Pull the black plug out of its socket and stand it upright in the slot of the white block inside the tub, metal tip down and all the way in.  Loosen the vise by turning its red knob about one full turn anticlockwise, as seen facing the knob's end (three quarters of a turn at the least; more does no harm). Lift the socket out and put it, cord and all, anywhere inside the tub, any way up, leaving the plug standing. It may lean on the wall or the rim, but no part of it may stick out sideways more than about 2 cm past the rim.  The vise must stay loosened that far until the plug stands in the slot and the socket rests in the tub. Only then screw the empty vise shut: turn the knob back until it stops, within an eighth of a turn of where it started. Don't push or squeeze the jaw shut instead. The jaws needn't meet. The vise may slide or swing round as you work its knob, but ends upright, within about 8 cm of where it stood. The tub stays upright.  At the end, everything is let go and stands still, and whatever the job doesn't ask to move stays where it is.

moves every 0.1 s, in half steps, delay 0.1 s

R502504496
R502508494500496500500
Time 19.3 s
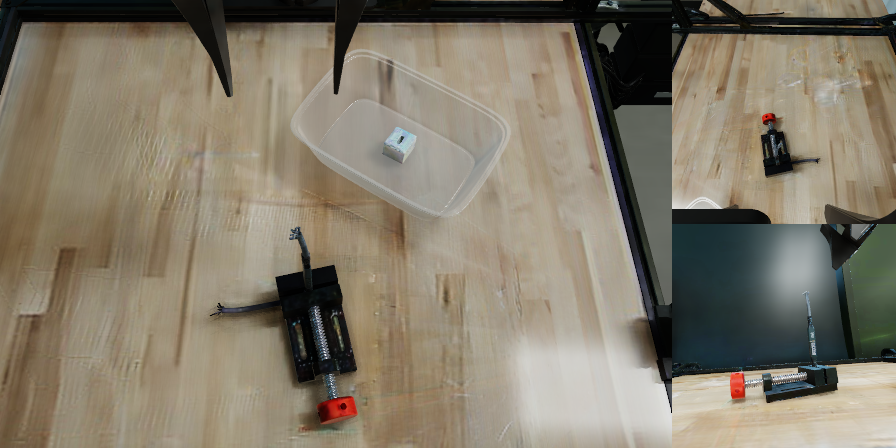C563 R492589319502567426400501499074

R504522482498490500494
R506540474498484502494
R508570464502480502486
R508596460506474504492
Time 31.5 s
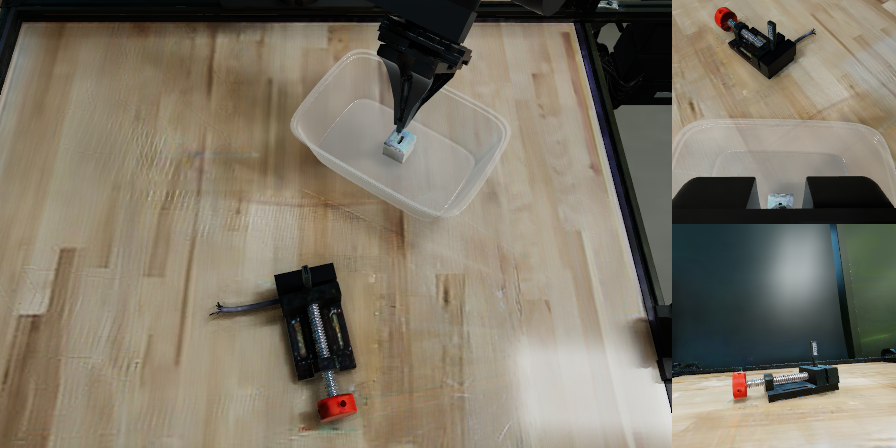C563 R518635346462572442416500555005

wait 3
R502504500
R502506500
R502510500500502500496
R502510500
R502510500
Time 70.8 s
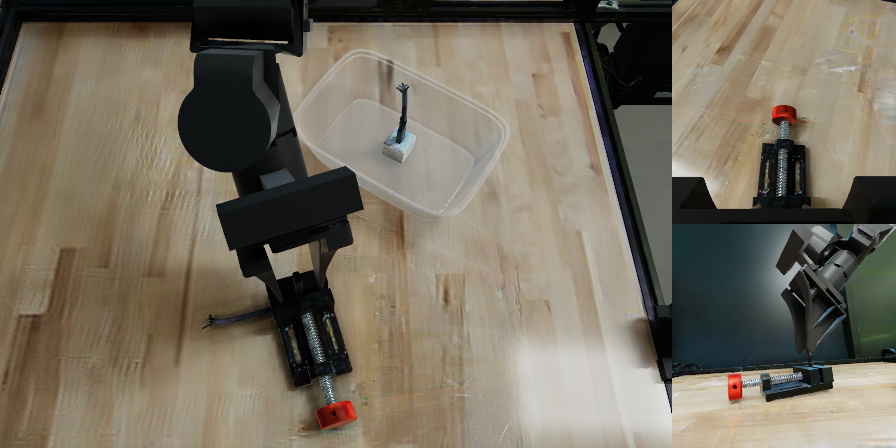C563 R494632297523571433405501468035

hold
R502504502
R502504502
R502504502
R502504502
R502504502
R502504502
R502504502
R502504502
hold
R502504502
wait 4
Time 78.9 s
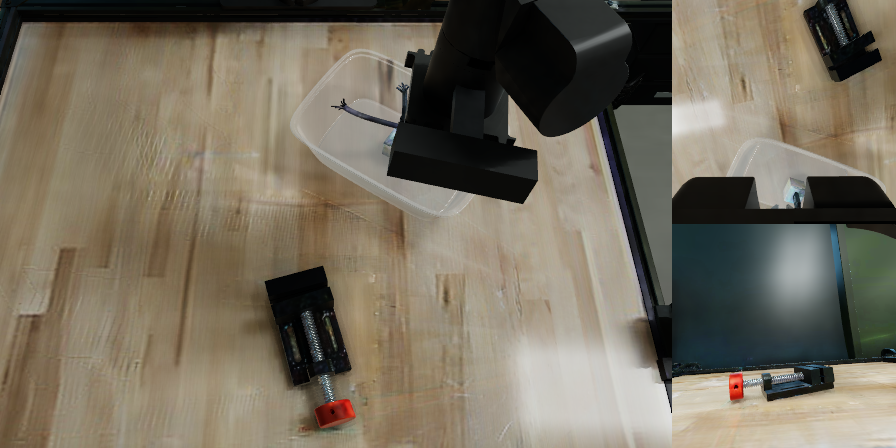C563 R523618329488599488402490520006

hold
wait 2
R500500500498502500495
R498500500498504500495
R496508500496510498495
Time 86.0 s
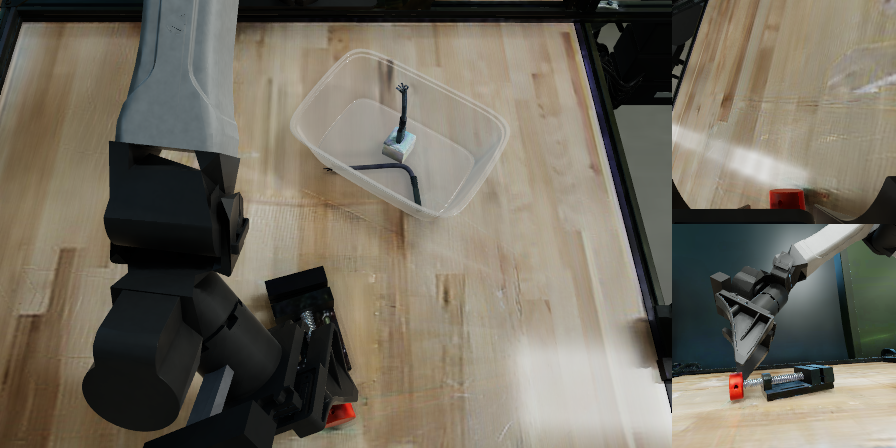C563 R501640272555569452417552480050

R510504486494492474500
R510498490496494478505
R510498494496496482500
R510500496498498484500
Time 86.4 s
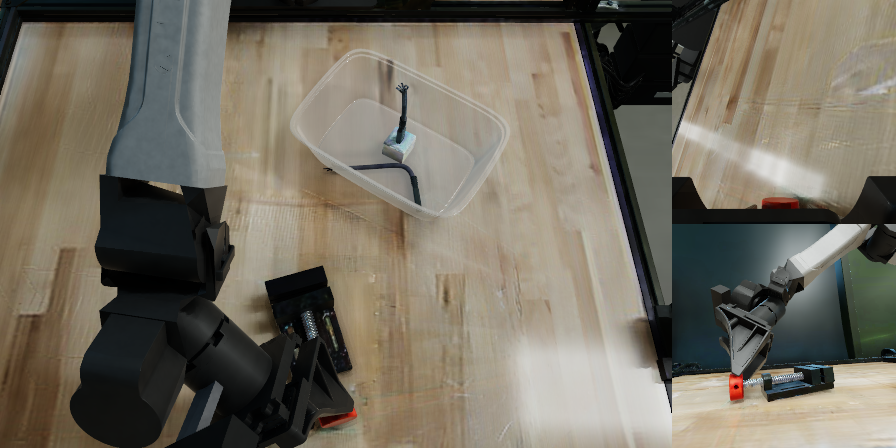C563 R502642271562563454423560478042

R508502494496498488500
R506506498498500492500
R504506500498500494500
R504506502500498494500
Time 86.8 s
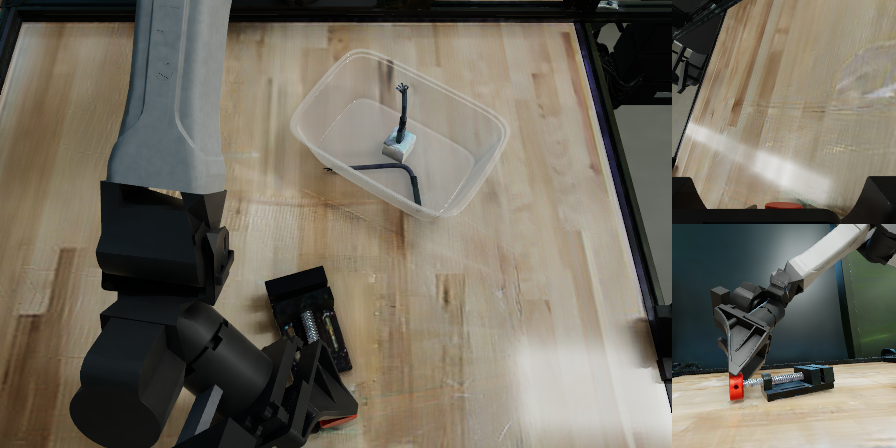C563 R503642270564560453425562477042

R504508504500498494500
R504508506500498494500
R504508506
R504508506
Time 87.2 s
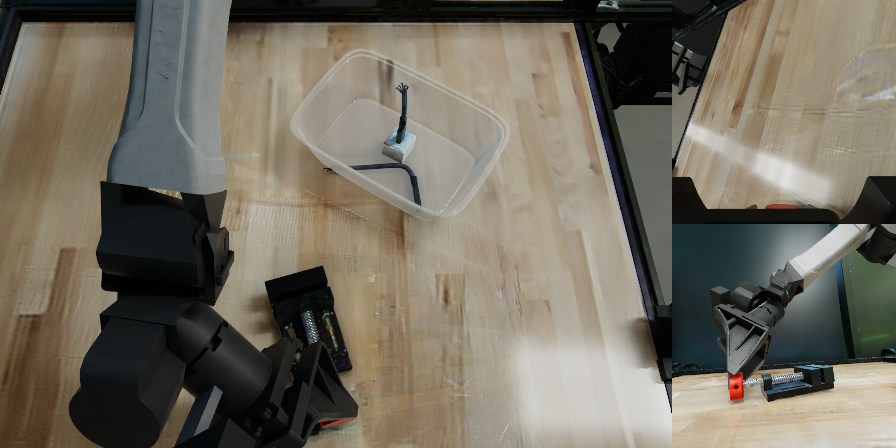C563 R503642270565560453425562477042

R504508506
R502506504
R500506502
hold
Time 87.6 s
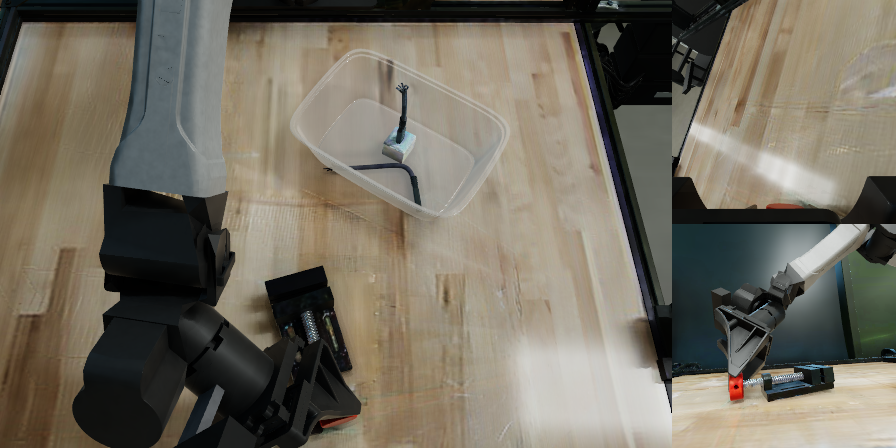C563 R504642271566558453427564476042

hold
hold
hold
hold
R500500502502500500476
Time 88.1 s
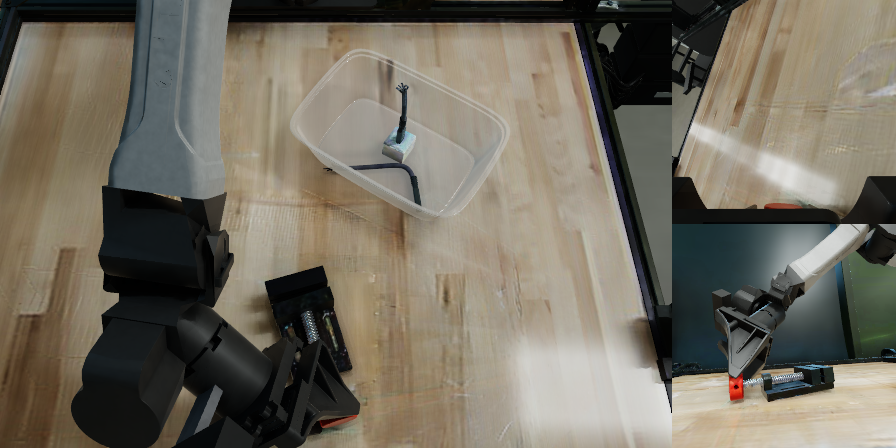C563 R503643271566558453427564476042

R500500500502500500476
R500500500502500500486
R500498500500500502488
R500500500500500502488
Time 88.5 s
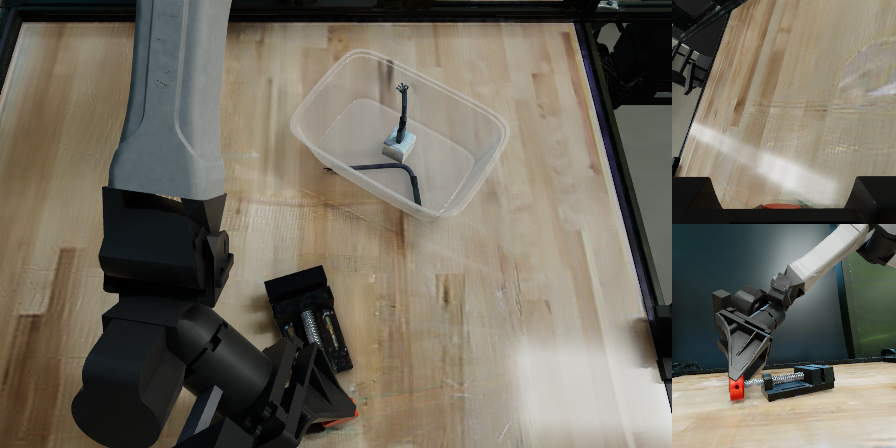C563 R503643271567558453427564476032

R500500500500500502488
R498498500
R498498498498500506490
R496498498496500514490
R494498496492500522490
R488498494486502536490
R484498492481502550490
R484496490477504560490
R482496490475504564490
R482494490475504564490
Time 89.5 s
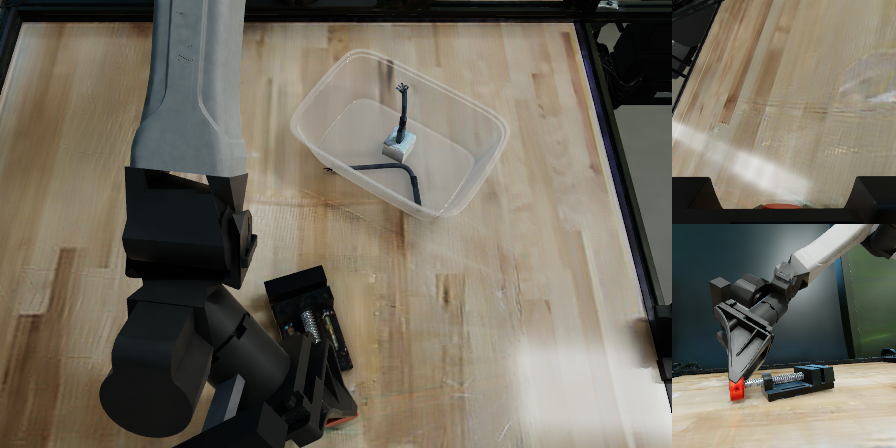C563 R503643271556566450417549473032

R480494488475506564490
R480492488475506564490
R482492488475506564490
R482490490473506562490
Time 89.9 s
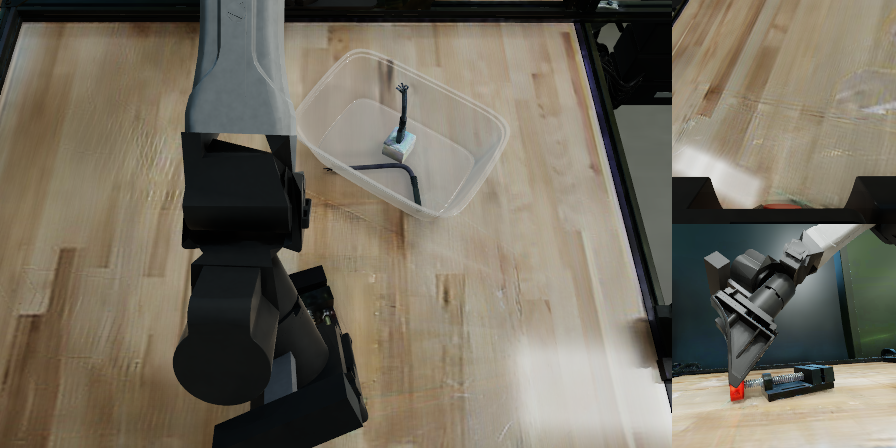C563 R503643271537574443408522469032

R482490490473506562490
R482488490473506560490
R482488490475506560490
R482488492475506560490
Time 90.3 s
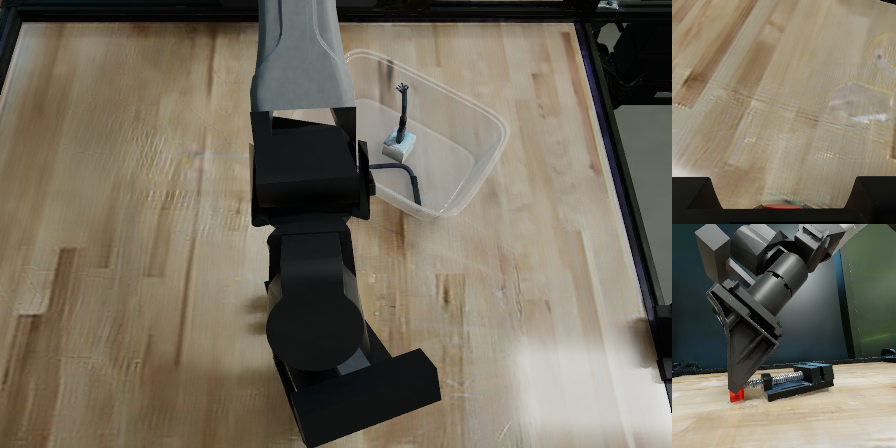C563 R503643271516575436406492467032

R482486494475506560490
R482488496477506558490
R484488498477506558490
R484488498477506556490
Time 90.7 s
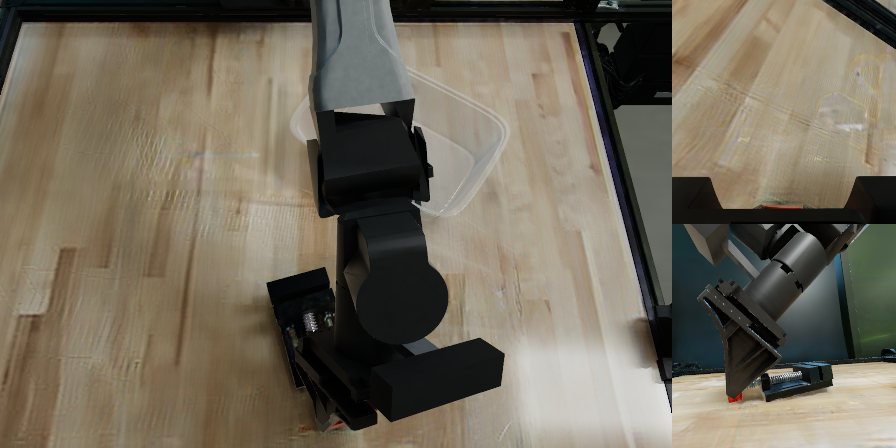C563 R503643270495569428412463470032

R486488500477506556490
R486488498477504556490
R486488498477506556490
R488488500477506556490
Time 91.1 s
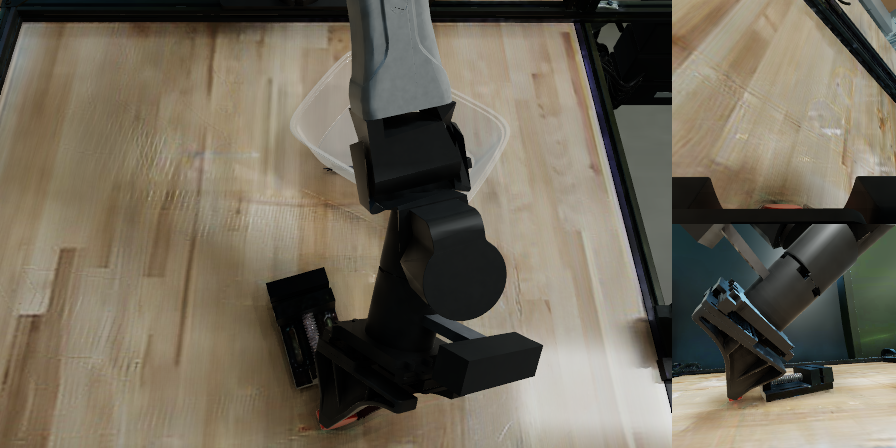C563 R503643270479559422426438474032

R490486500477506556490
R490488502478506548490
R492490502480504542490
R494492502486504528514
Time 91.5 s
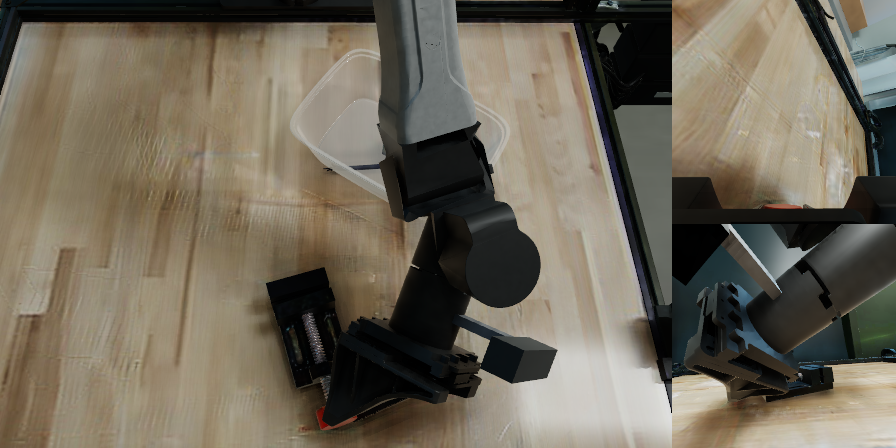C563 R503643270465544417445419480032

R498492502490502516512
R502496506498502500511
R508508508506498490500
R510504512512498476505
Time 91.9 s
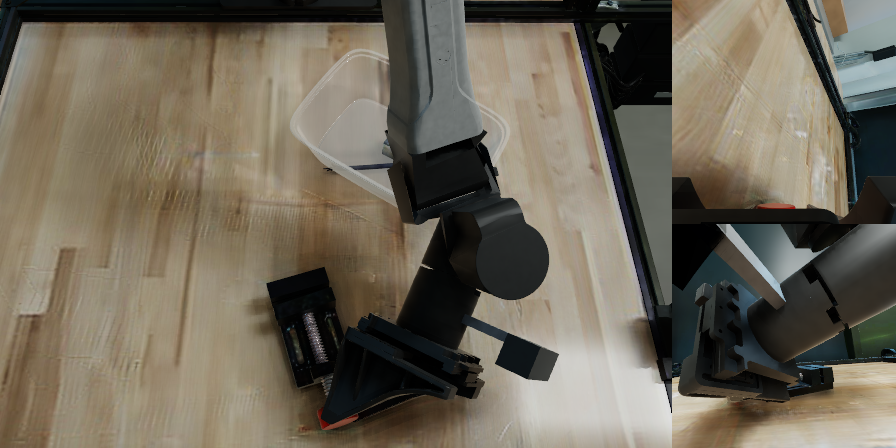C563 R503641270461537416452414484043

R516502516518498464505
R520498518522496452508
R526496518523494446505
R526492518525494444507
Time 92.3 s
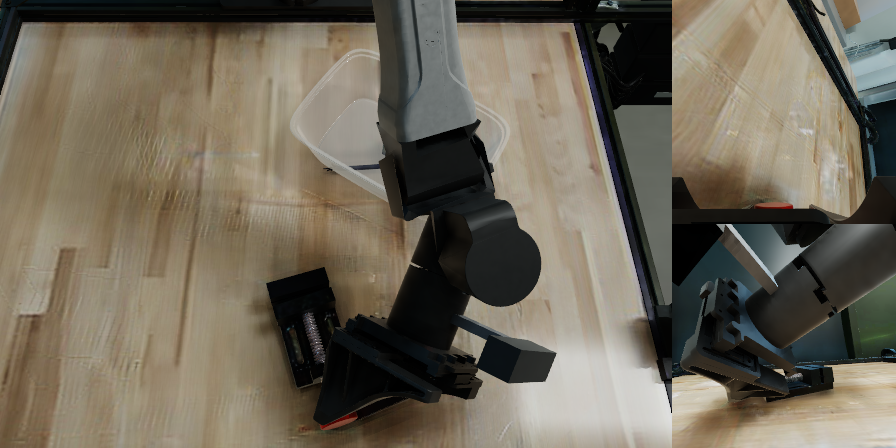C563 R502641270465546418440422482049

R526488516523494440500
R522486512523494438500
R520484512521494438500
R518482510521496438500
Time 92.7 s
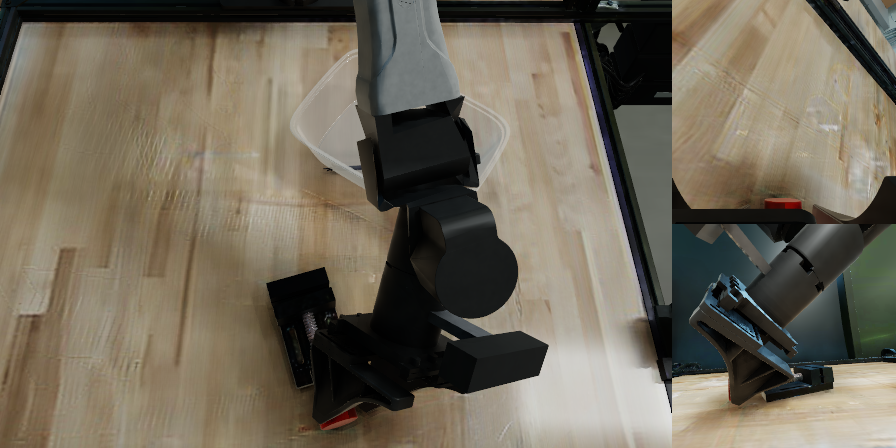C563 R503642271480562425422443474054

R518480510519496438500
R520476510519496438500
R520472508517496438500
R518466506515496438500
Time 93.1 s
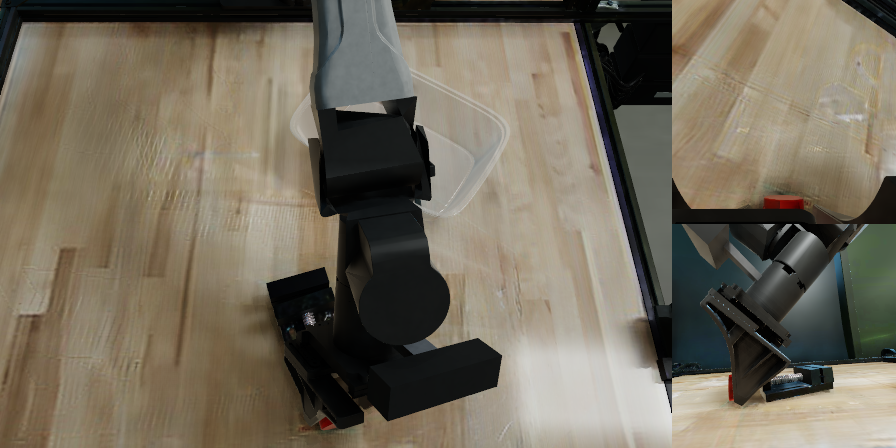C563 R502644272498574433410469470054

R518462502513496438500
R518462500513496440500
R518468500515496440500
R518476500517496440500
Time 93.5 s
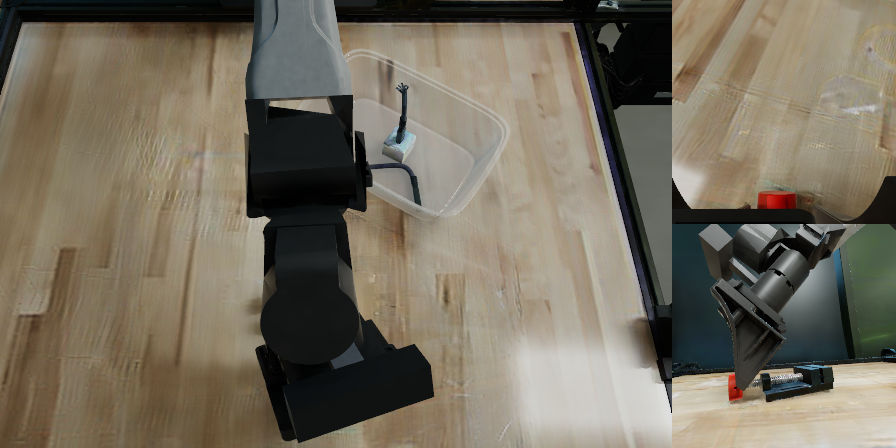C563 R501641272518577438405498470054

R518488504519496440500
R516496510521496440500
R516496512521496440500
R518492506519496440500
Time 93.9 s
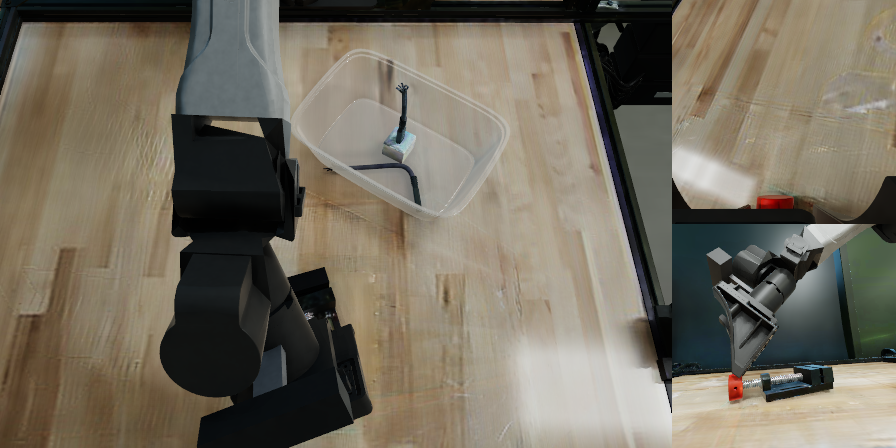C563 R500641271538574444408526472054

R518488502517496440500
R518488500513496446489
R518490502511496450489
R520492502508496462495
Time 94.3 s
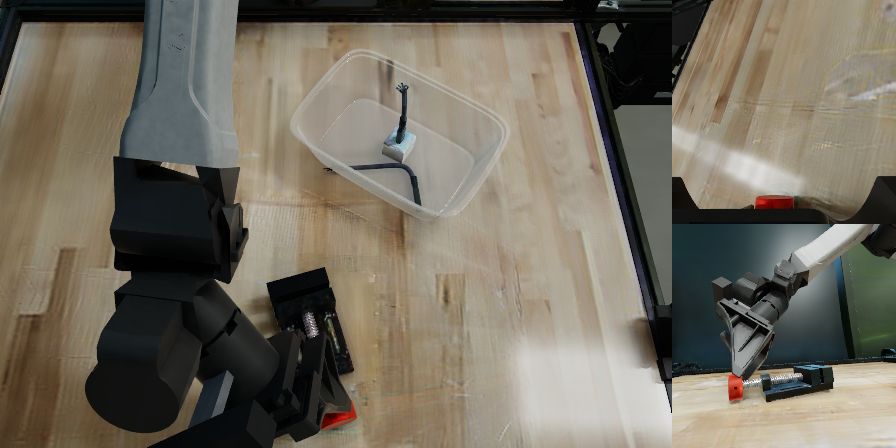C563 R501642271557566450418552475042

R512502502506500474506
R512500500504500484500
R514496498500500490500
R514496496498498492500
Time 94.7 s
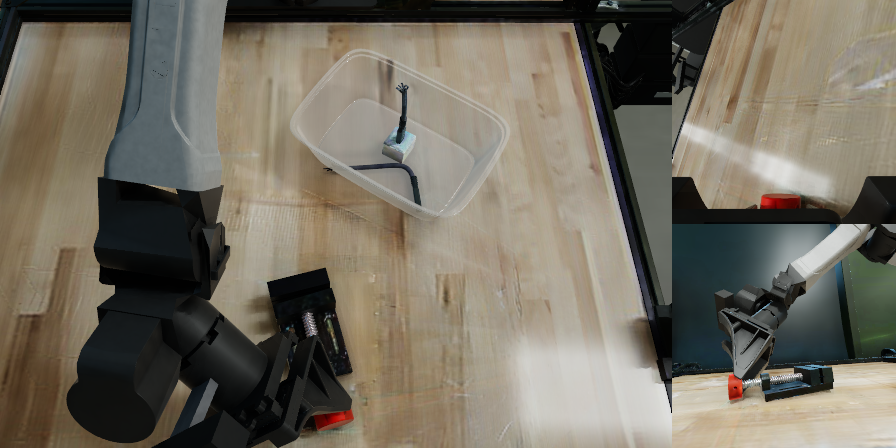C563 R501643272564561453425562478042

R512496496498498494500
R510496496
R508496496
R508498496
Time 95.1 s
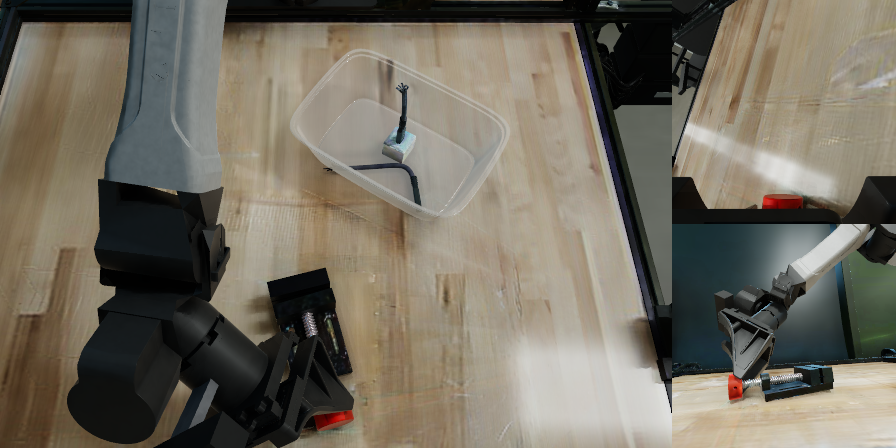C563 R502643272565560453426563479042

R508498496
R506498496
R502498496
R502498498
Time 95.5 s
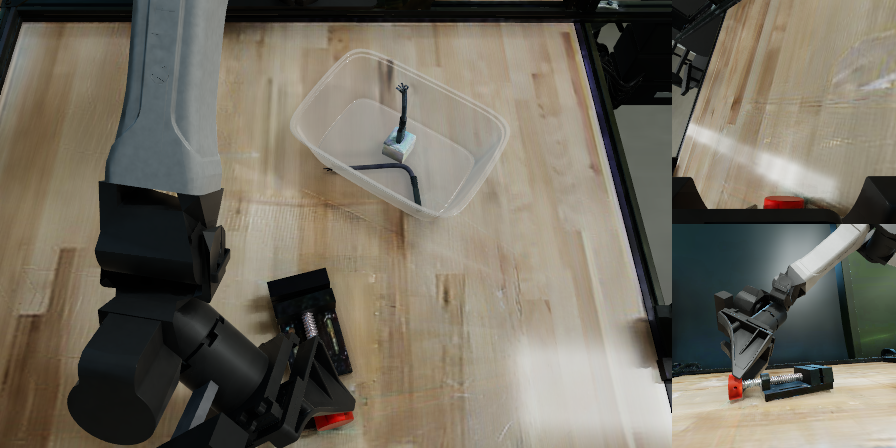C563 R502643272565559453426564478042

hold
hold
hold
hold
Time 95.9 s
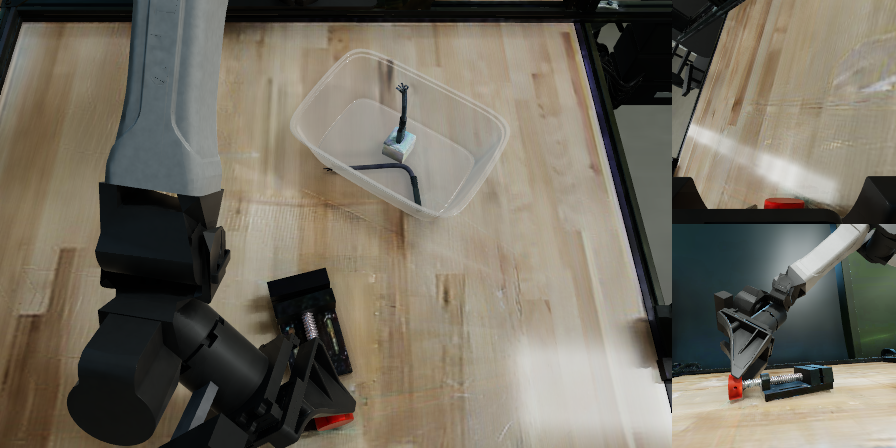C563 R502643271566558452427564478042

R500498502500500500476
R500498502500500500476
R500498502500500500486
R500500502500500500488
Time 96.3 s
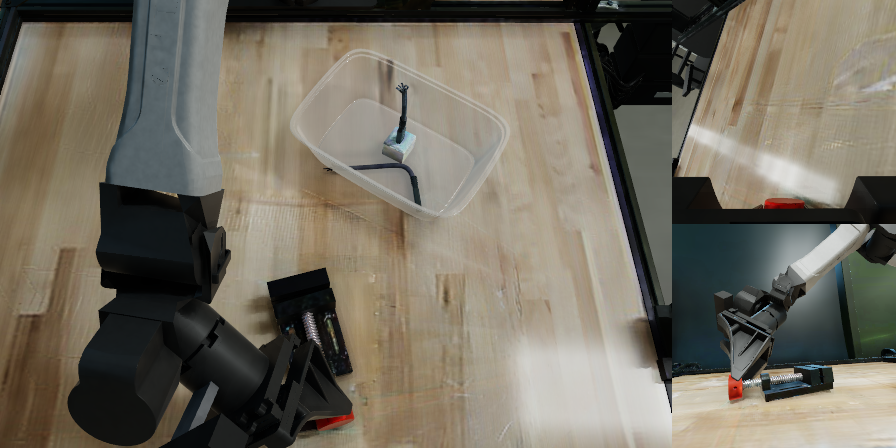C563 R503643271566558452427564478032

R500500500500500500488
R500500500500500500488
R498498500498500504490
R498498498498500506490
R496498496494502514490
R494498496490502522490
R492498494486504536490
R488498492482504548490
R488496492481504556490
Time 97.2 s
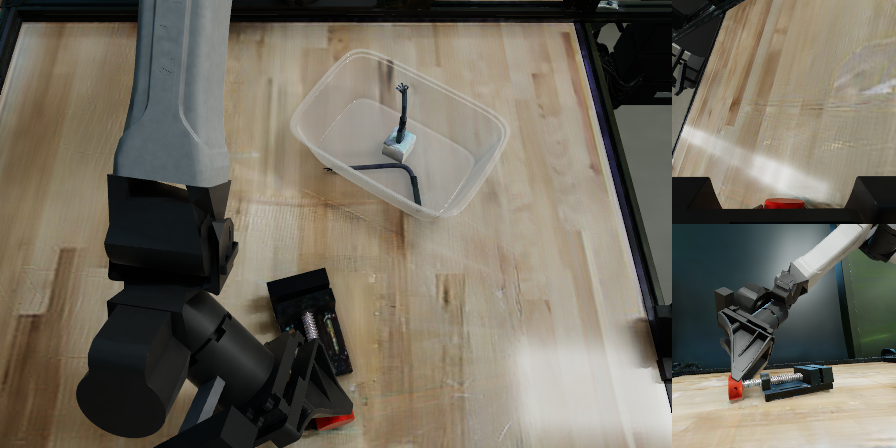C563 R503643271562561450423559476032

R486496492479504560490
R486494492479506562490
R484494492479506562490
R484492492479506562490
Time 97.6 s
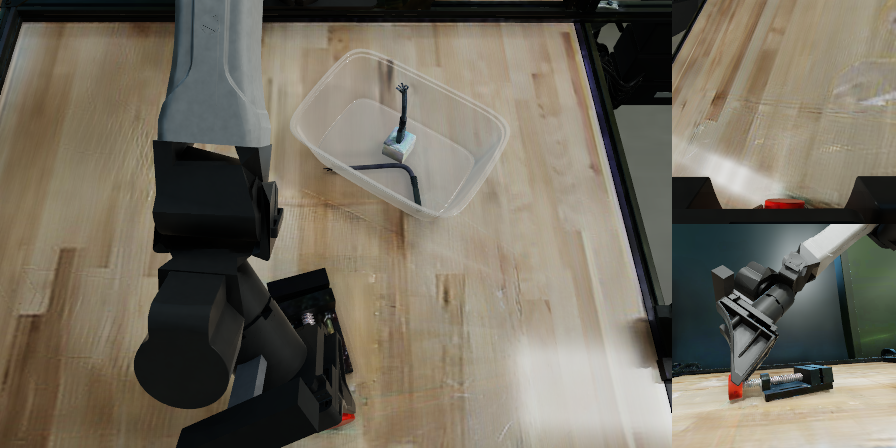C563 R503643271545570444411535472032

R484492492481506562490
R484490492481506562490
R482490492479506562490
R482490494479508560490
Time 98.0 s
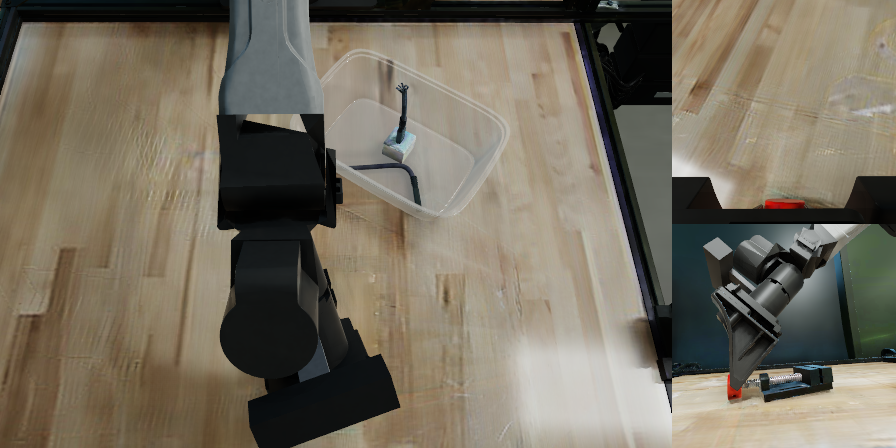C563 R503643271525574438405506470032

R480490496479508560490
R480490496481508560490
R480490496481508560490
R482490498481506558490
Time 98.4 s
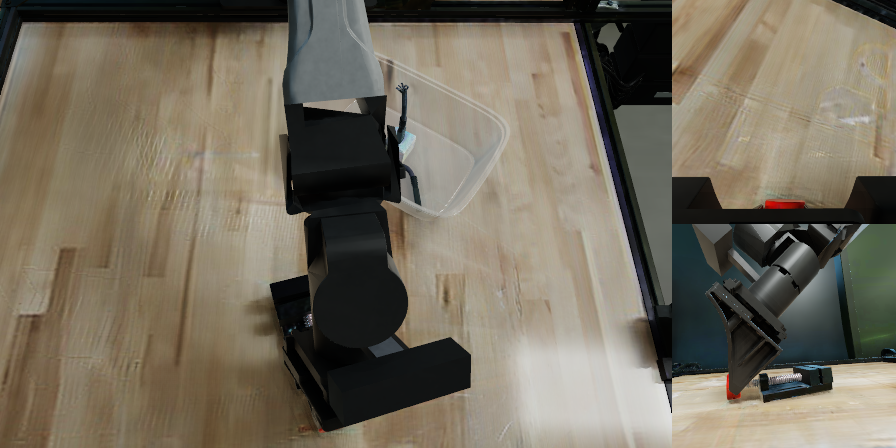C563 R503643271504572431407477471032

R482490500481506558490
R482490500481506558490
R484490500483506558490
R484488498481508558490
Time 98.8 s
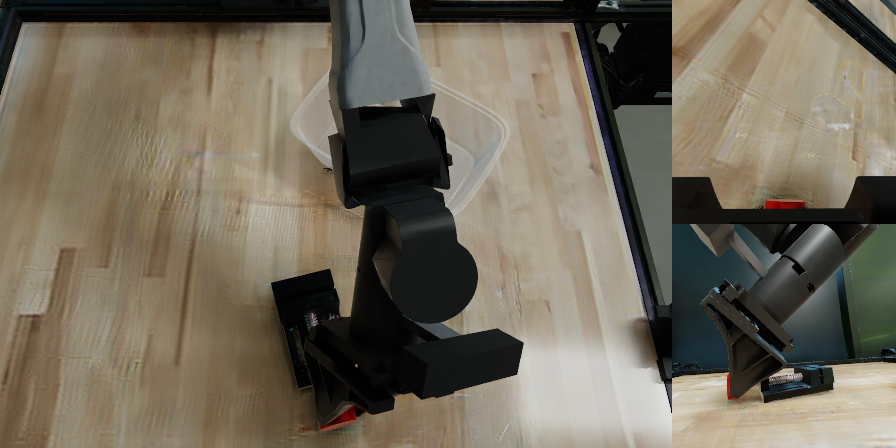C563 R503643271486564424417451473032

R482488496479508558490
R482488496479508558490
R484486498477508556490
R486488498481508550490
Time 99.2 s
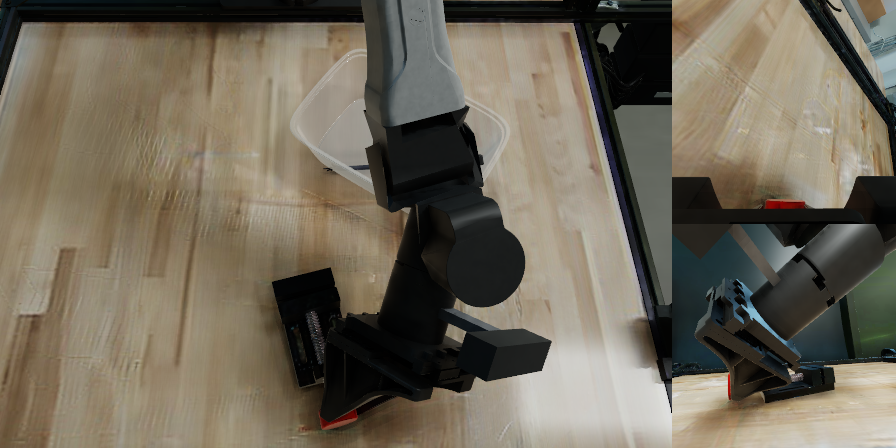C563 R503643271471552419434428477032

R486490500482508544490
R490492500488508530514
R490494500492506518512
R494496500498506504511
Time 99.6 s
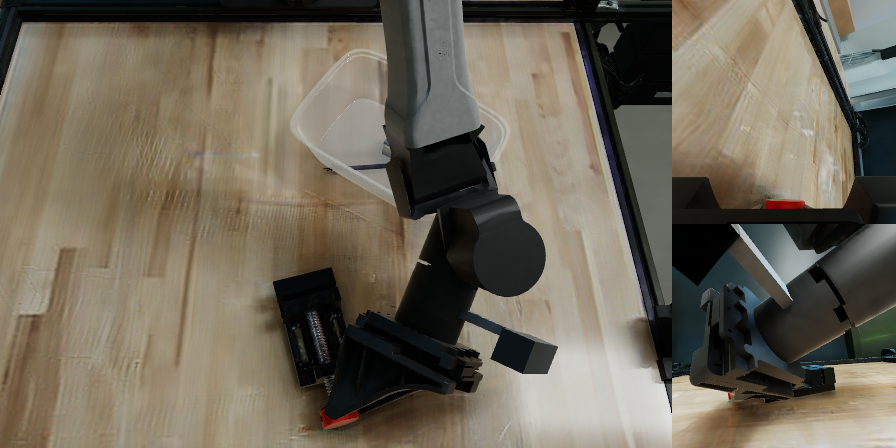C563 R503642271462539416450415484039

R500508504506502494500
R504506504512502480505
R510504506518502468505
R516498506524498456508
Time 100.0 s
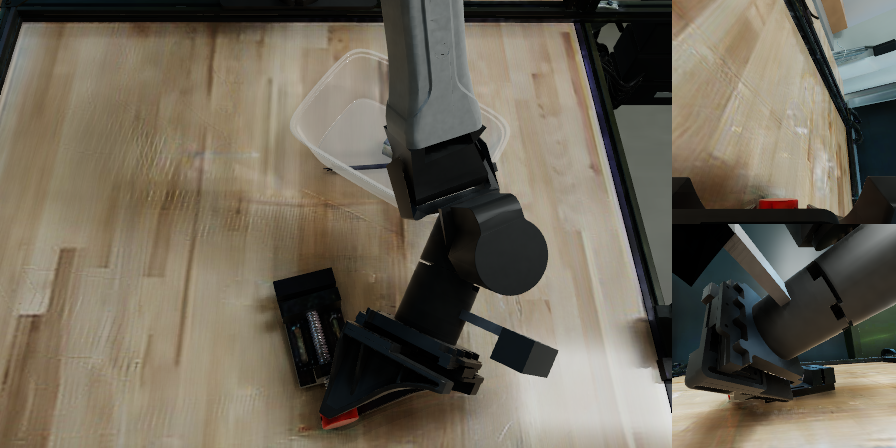C563 R503641271460539417448416486045

R524494506525496446505
R524492508525494442507
R528488508523494440500
R524486508521494440500
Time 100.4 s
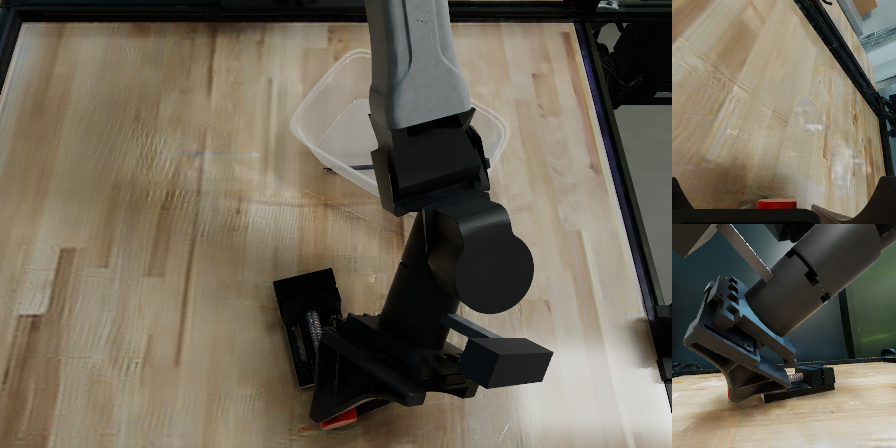C563 R503642271470554421430432479053

R518484508521496440500
R506480506521498440500
R504478506521498442500
R506474504519498442500
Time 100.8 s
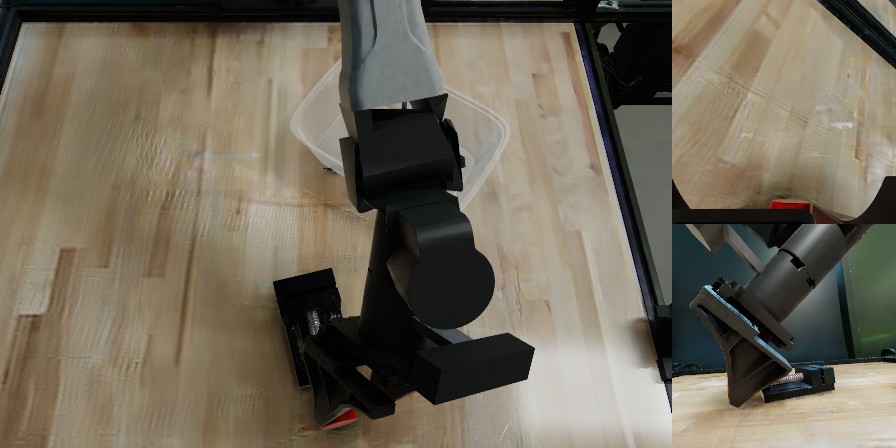C563 R504643272489568428414456472054

R506470504517498442500
R508466502517498442500
R508464502517498442500
R508464500517498442500
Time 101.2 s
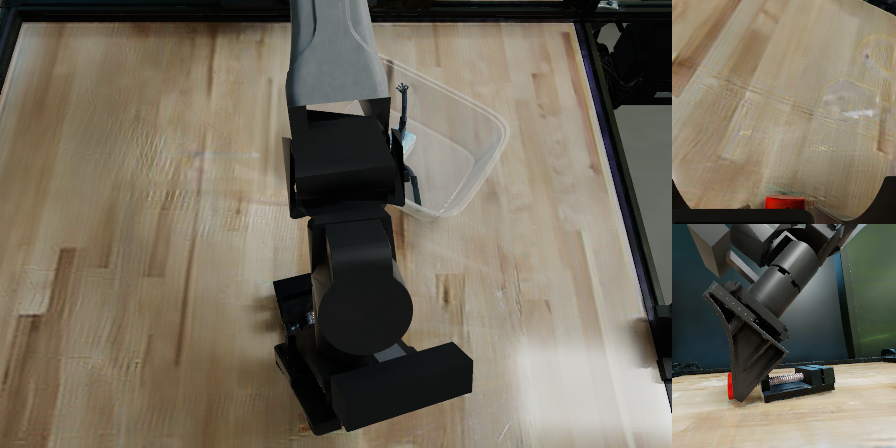C563 R503643272508576435406484470054

R508472502517498442500
R508484506519498442500
R508496508523498442500
R508504510525496442500
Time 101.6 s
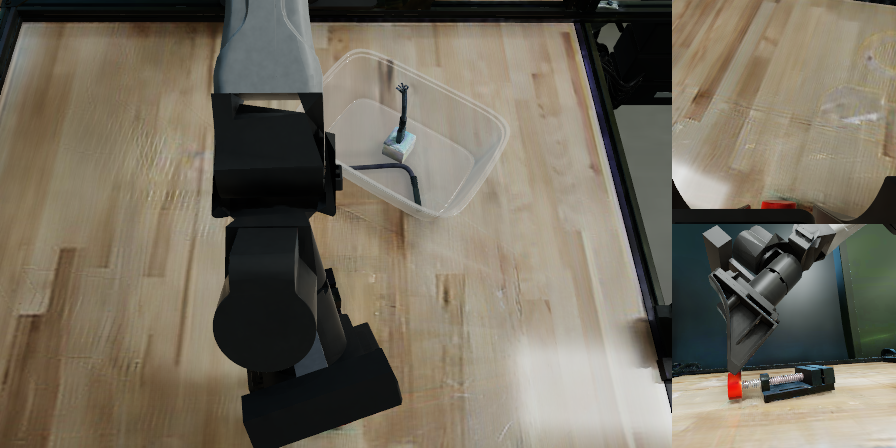C563 R502638270528574438405512471054

R508504510525496442500
R508500508523496442500
R510496506521498442500
R512498504517498448489
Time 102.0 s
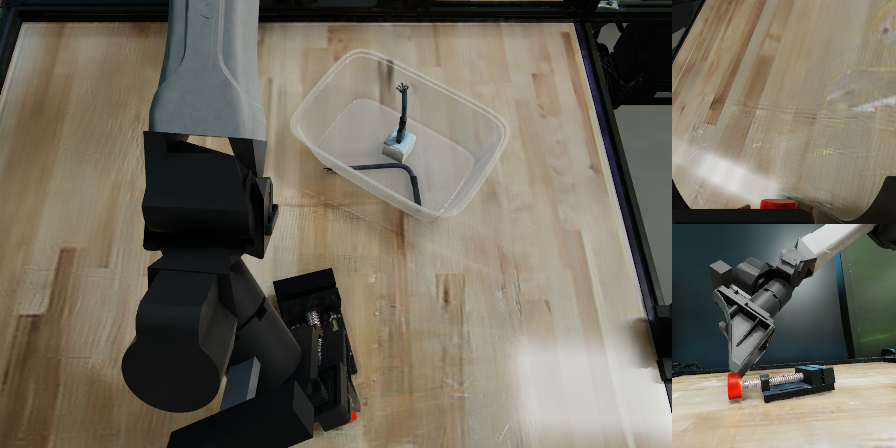C563 R501640270548569446412540473054

R512500504516498452489
R512502504512498464494
R508506500510500474506
R506502498506500484500
